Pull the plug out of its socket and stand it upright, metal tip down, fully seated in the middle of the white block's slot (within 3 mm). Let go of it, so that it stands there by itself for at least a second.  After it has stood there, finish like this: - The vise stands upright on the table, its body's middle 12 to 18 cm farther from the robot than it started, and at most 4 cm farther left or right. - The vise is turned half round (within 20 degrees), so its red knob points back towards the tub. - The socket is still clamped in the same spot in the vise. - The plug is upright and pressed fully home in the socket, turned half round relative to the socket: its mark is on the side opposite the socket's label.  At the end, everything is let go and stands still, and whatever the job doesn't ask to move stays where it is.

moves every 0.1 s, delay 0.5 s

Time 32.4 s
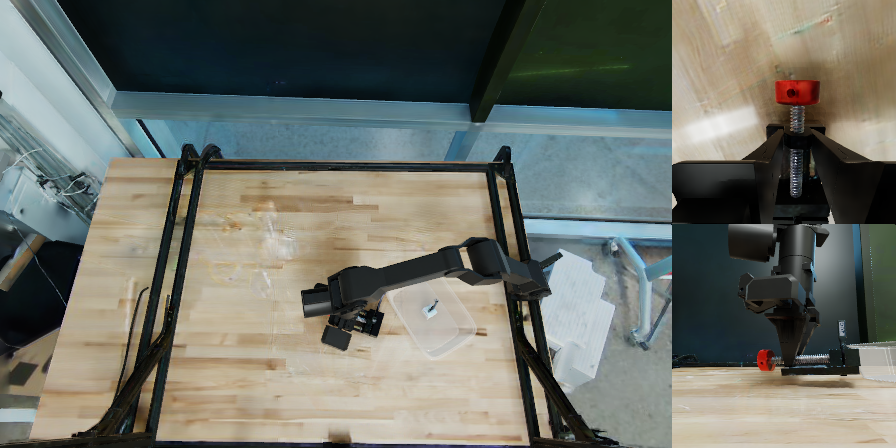C565 R505757302492600499529503596020

R500501500501480501490
R500500500501480500490
R499499500501480500490
R499499501501480501490
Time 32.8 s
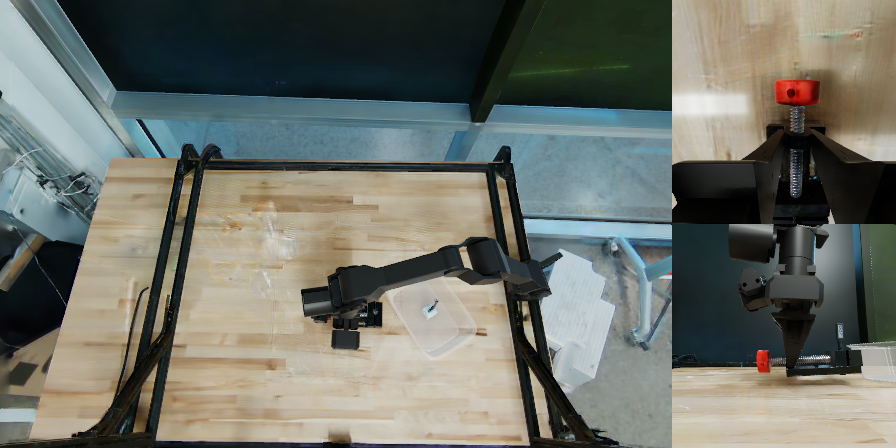C565 R506757302493600496501504600020

R499499501501480501490
R500500500501480500490
R499499499500480500490
R500500500500480500490
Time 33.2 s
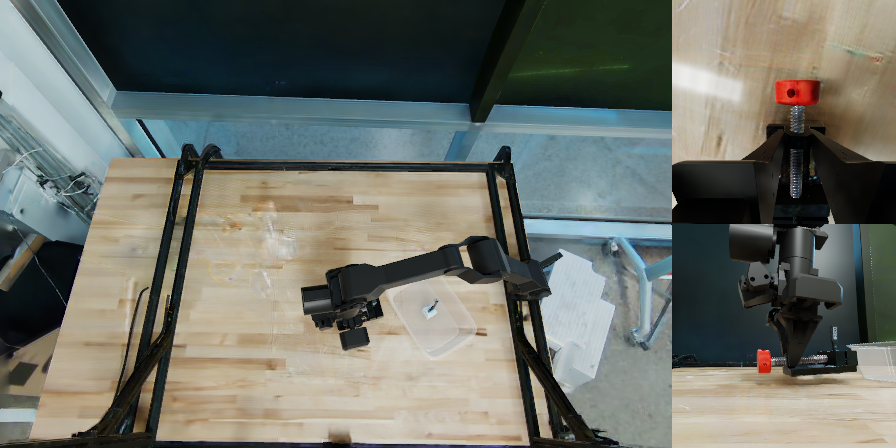C565 R506757302495600495474503596020

R500500500501480500490
R500500501501480501490
R500500501501480501490
R500500500501480500490
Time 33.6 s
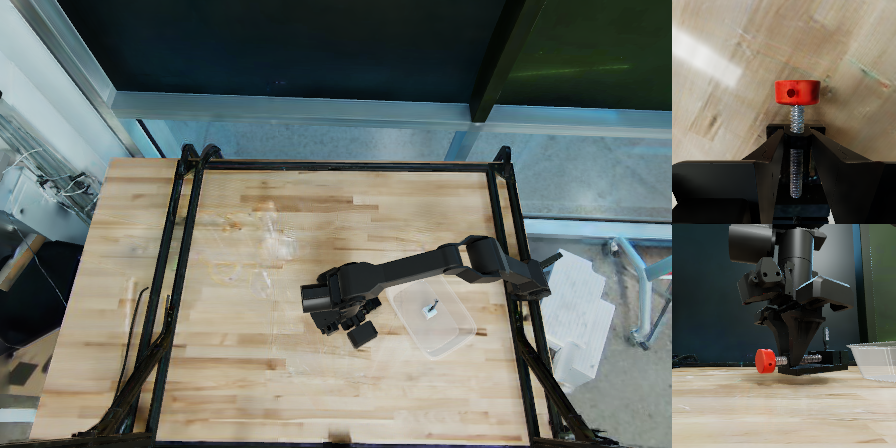C565 R506757302496600493448503585020

R499500500501480500490
R500500500501480500490
R500500500501481500490
R500500500501481500490
